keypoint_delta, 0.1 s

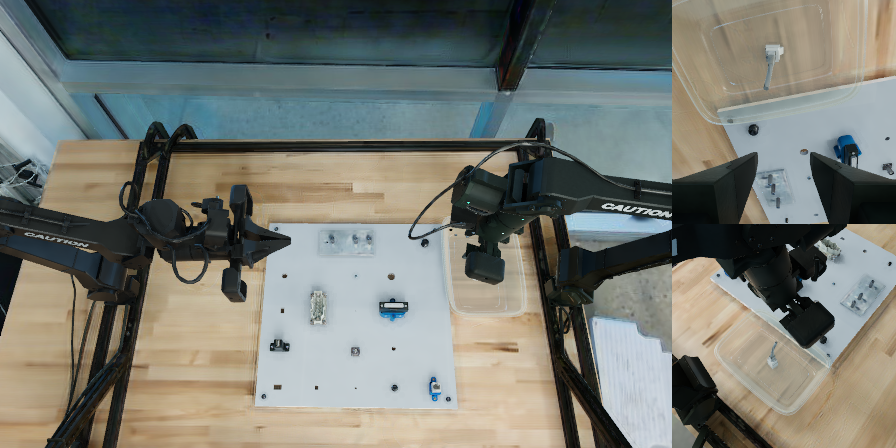R 230 845 353, -25 97 3, -21 -3 -98, 44. Camera 1013, -2 90 43, 100 2 0

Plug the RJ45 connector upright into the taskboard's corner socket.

R500508502523503493524505502
